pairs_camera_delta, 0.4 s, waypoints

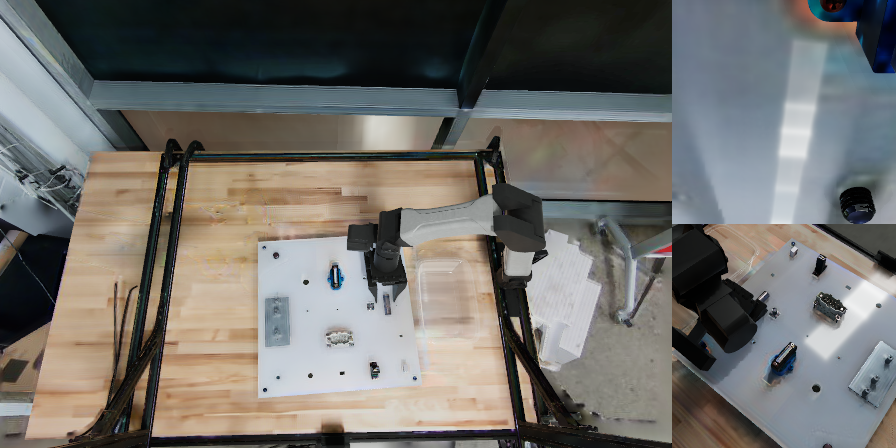R 122 185 1025, 0 66 75, 100 -6 5, 42. Camera 1065, 2 -37 -93

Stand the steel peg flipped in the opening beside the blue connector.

position x=+4 y=+2 z=+3 rotation rx=-0.4 ry=+0.5 rz=-0.6 grip=+1
